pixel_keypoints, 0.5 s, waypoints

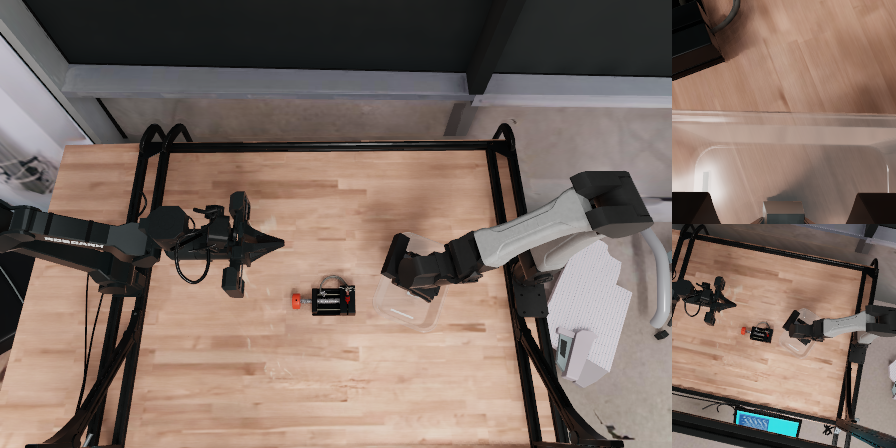R 187 149 1075, -39 22 89, 36 -86 37, 26. Camera 1068, 0 -40 -92

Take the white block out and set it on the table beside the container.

R610617379573628396576615388
